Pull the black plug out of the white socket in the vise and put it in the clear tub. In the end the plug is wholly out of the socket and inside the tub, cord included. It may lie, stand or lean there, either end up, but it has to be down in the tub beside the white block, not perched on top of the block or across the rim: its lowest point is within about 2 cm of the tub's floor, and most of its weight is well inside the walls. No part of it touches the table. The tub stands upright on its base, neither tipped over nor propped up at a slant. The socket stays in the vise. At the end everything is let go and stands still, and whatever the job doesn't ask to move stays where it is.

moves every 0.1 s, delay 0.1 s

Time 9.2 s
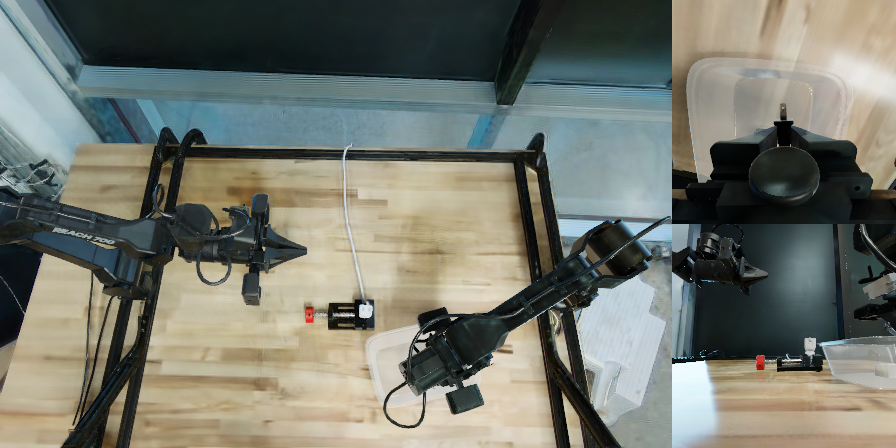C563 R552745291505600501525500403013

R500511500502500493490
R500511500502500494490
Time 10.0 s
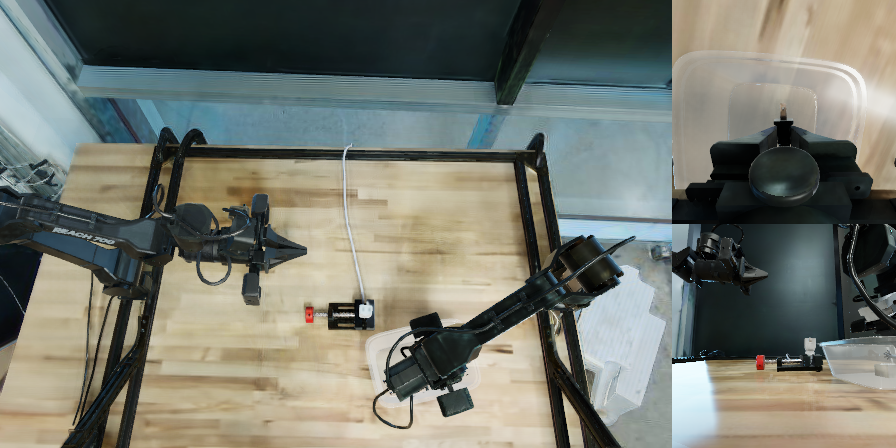C563 R552751291517598505525501403013

R499506500
R499503500
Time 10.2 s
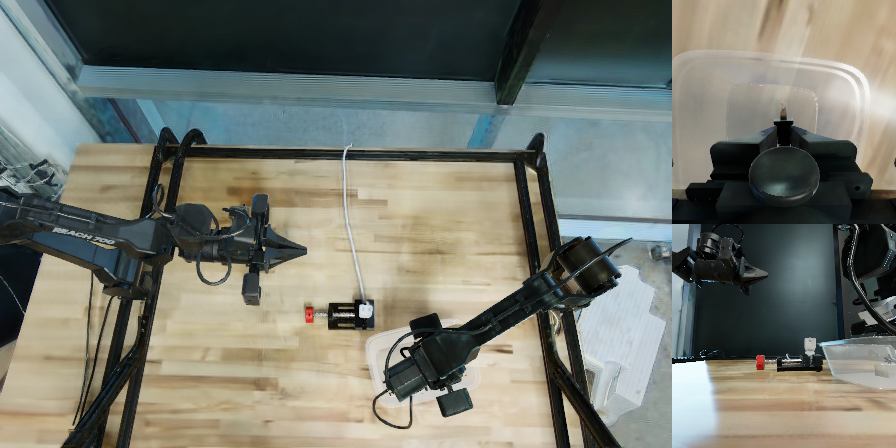C563 R552752291518598506525501403013

hold
hold
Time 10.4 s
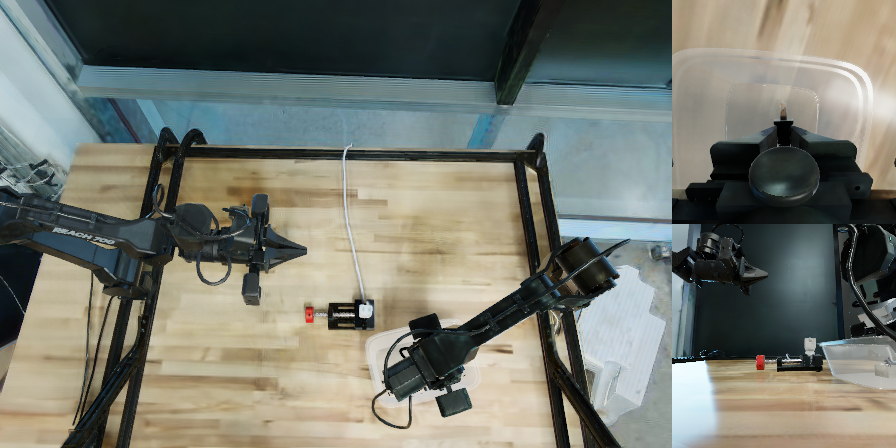C563 R552753291518598505525501403013

hold
R500501500500500500515
R500500500500500500515
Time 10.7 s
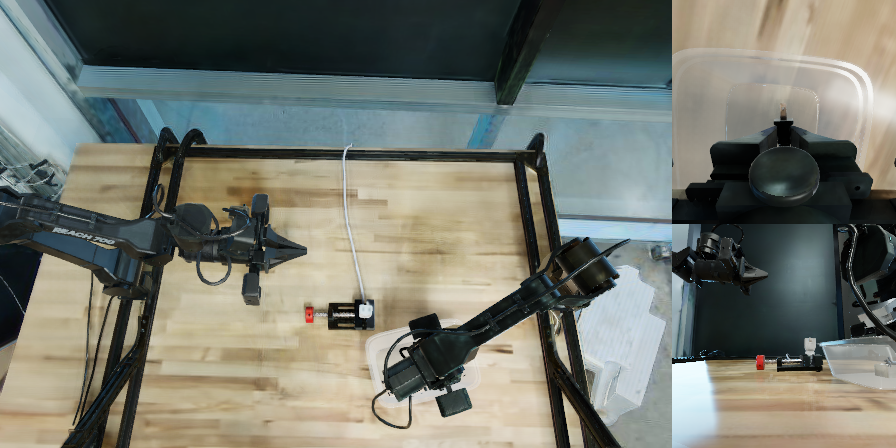C563 R552753291518598505525501403014

R501500500500500499512
hold
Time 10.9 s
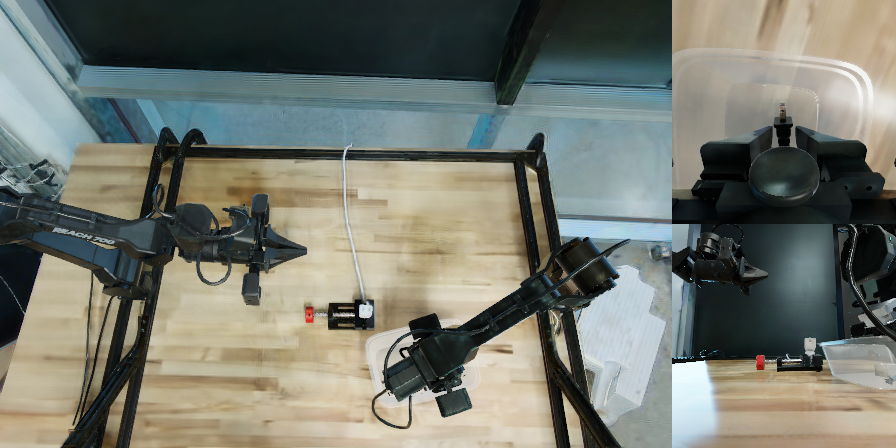C563 R552753291518598505525501403025

hold
hold
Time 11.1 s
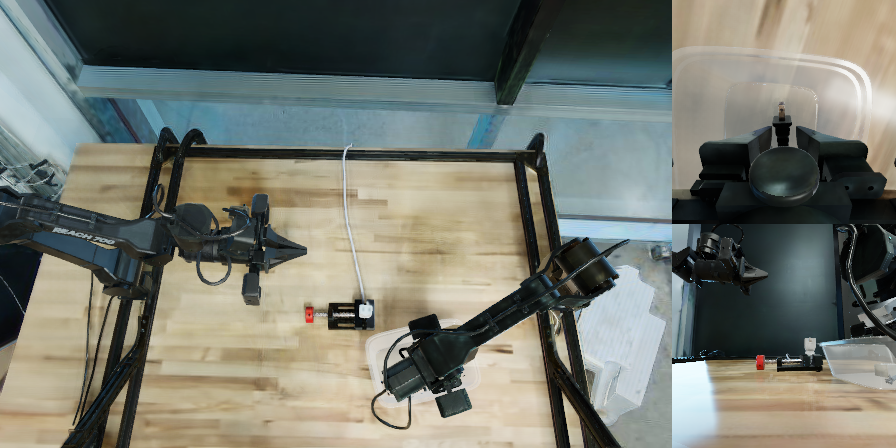C563 R551753291518598505525500403026

hold
R500493500500499501500
R501486500500499502500
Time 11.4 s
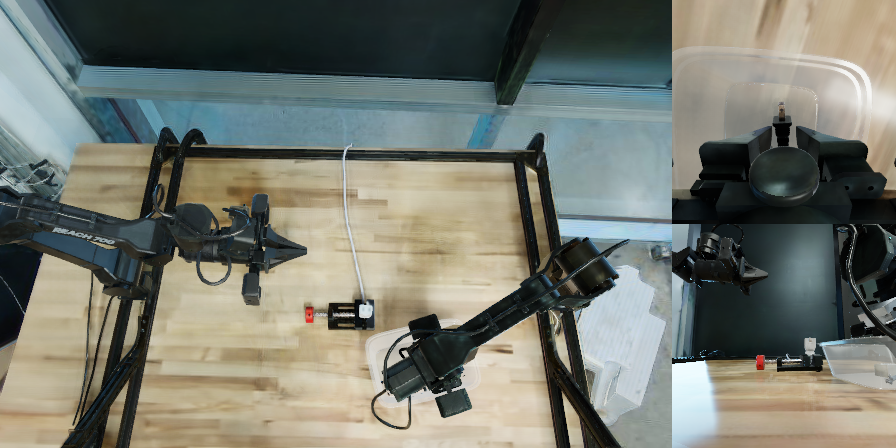C563 R552752291518598505525500403026

R500471501499500505500
R499460500498500507500
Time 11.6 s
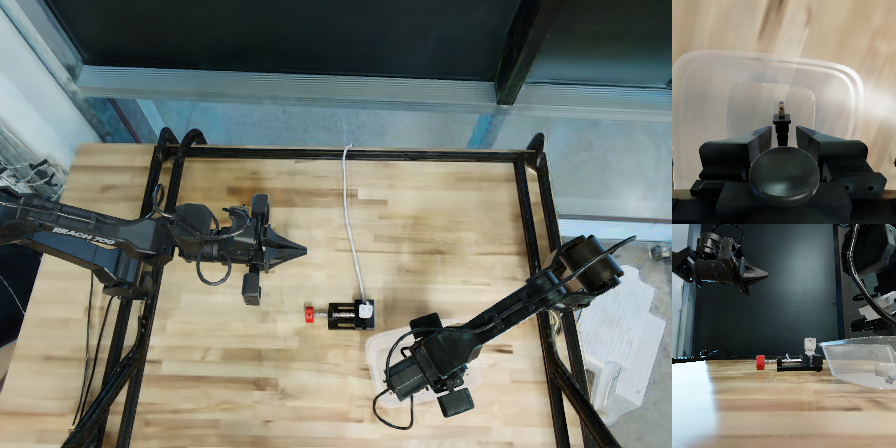C563 R552747291515599504526500403026

R499454501497500510516
R500452500496500512516
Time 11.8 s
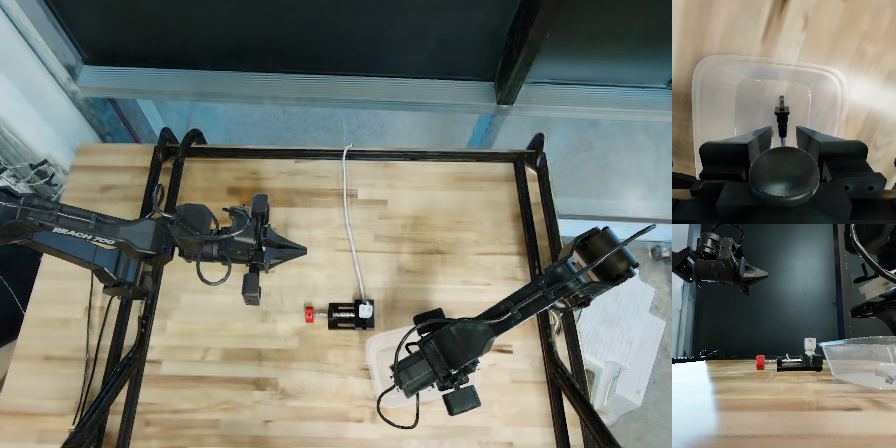C563 R552738291510599503526500404032

R500463501497501510518
R499473500498501507510
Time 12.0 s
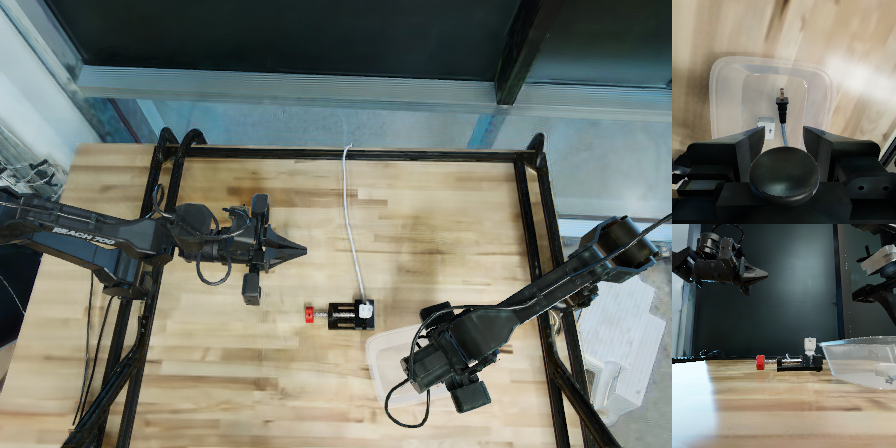C563 R552731291503600500526500403042

R499488501499500504505
R500496501
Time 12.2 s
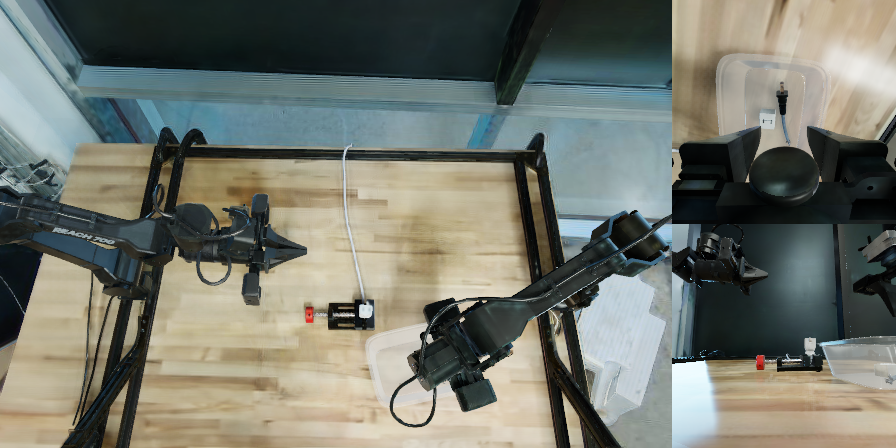C563 R552726291499600499526500403049

hold
hold
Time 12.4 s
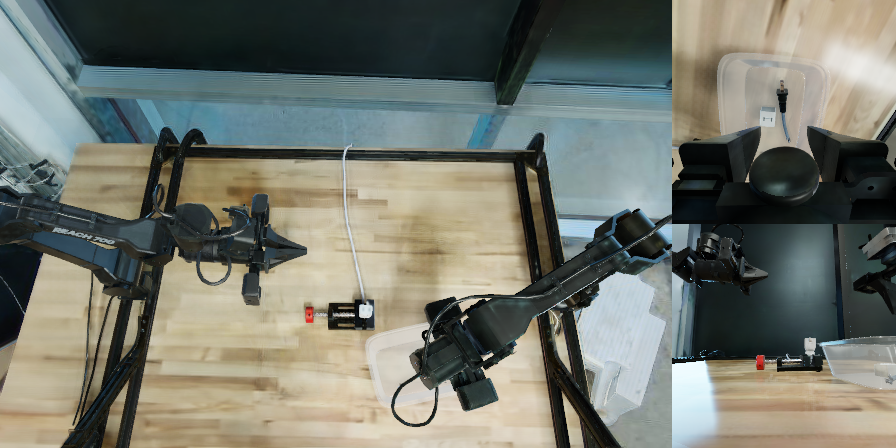C563 R552727291498600499526499403049

hold
hold
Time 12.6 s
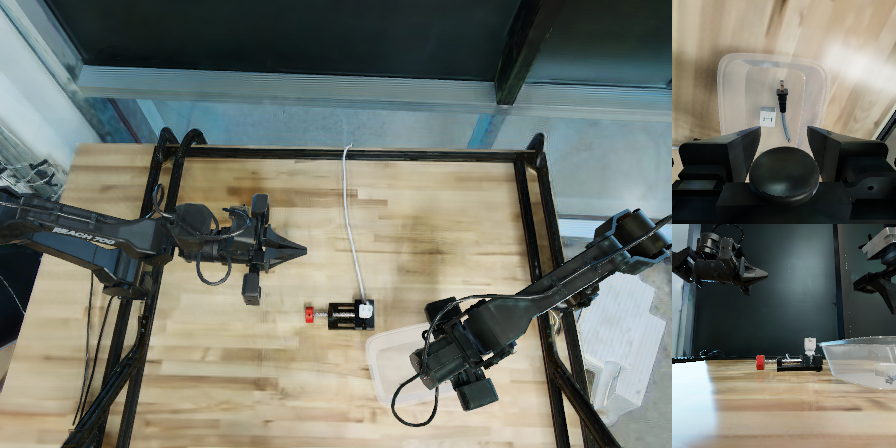C563 R552727291498600499526499403049

hold
hold
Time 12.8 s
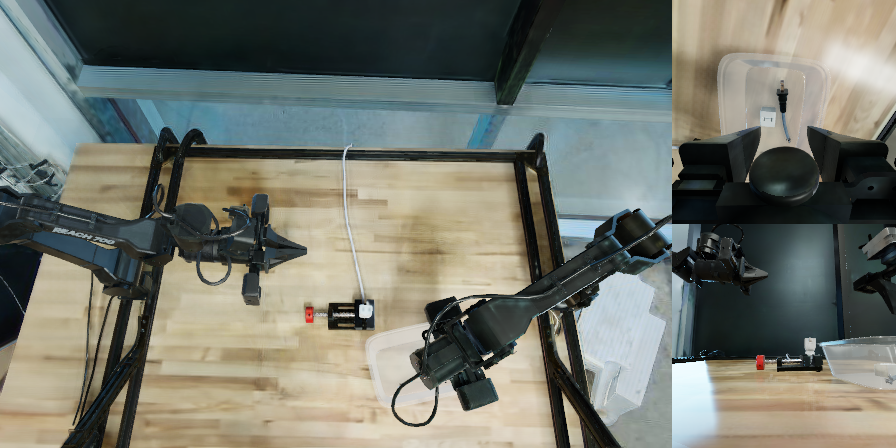C563 R552727291498600499526500403049

hold
hold
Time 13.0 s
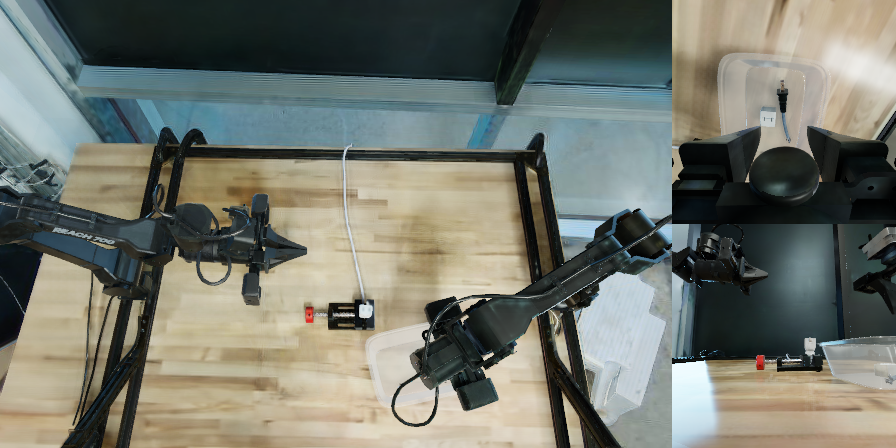C563 R552727291498600499526500403049

hold
hold
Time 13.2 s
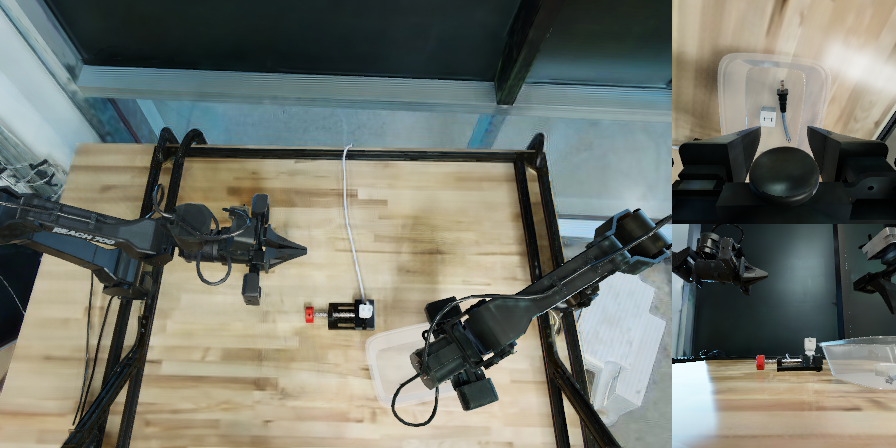C563 R552727291498600499526500403049

hold
hold
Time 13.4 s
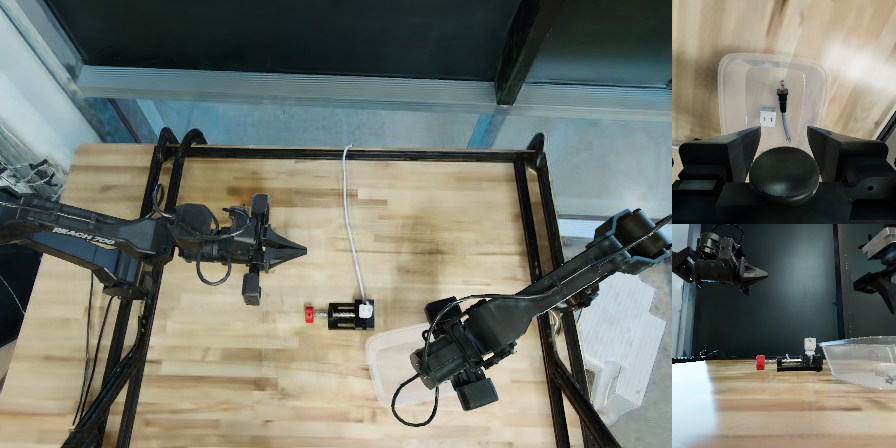C563 R552727291498600499526500403049

hold
hold
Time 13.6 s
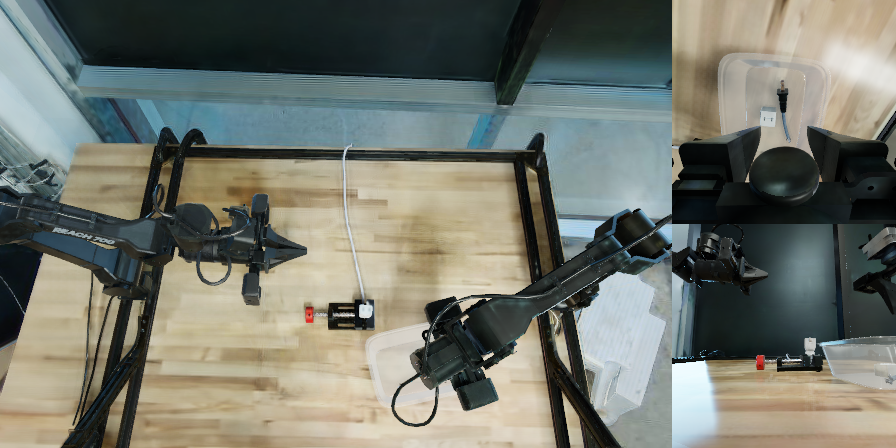C563 R552727291498600499526500403049

done
